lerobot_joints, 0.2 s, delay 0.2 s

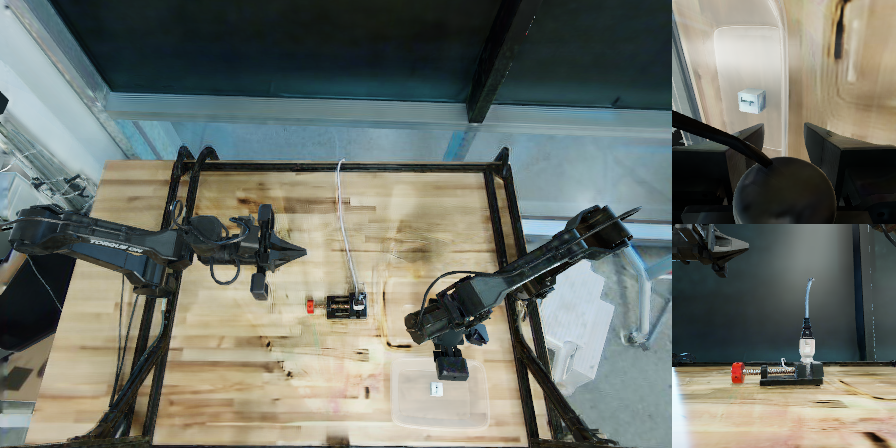R joints 25 87 53 -45 -19 -151, 237 171 77, 2 37 -93, -3 -93 -37, 34. Camera 472 302 1043, 0 -42 -91, -100 -1 0
{"j1.pos": 24.9, "j2.pos": 87.1, "j3.pos": 52.8, "j4.pos": -45.2, "j5.pos": -19.0, "j6.pos": -151.1, "grip.pos": 43}

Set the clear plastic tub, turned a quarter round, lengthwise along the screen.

{"j1.pos": 22.9, "j2.pos": 83.9, "j3.pos": 56.1, "j4.pos": -51.8, "j5.pos": -19.4, "j6.pos": -153.1, "grip.pos": 44}
